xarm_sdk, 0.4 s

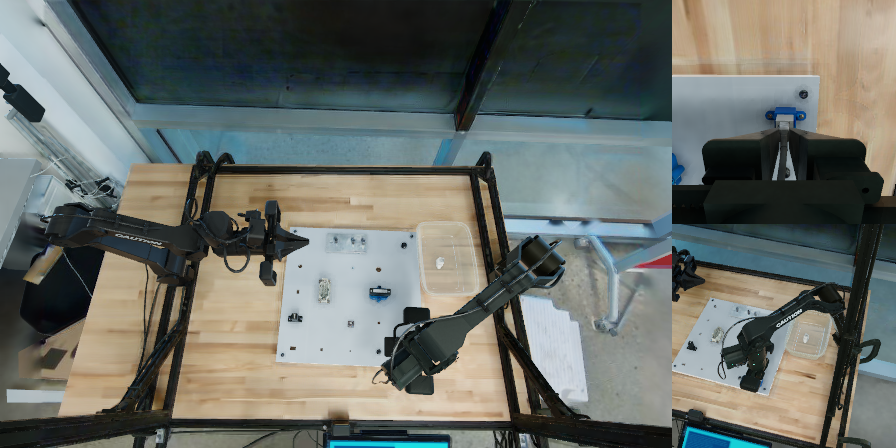R 283 206 83, 2 -4 -100, 3 100 -4, 8. Camera 470 306 1026, 0 -43 -91, -100 -2 0
arm.set_servo_cartesian([282.9, 205.7, 82.6, -177.7, 1.1, 178.2])
arm.set_gripper_position(86)

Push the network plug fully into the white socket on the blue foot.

arm.set_servo_cartesian([282.8, 205.9, 77.3, -178.2, 1.5, 178.1])
arm.set_gripper_position(0)
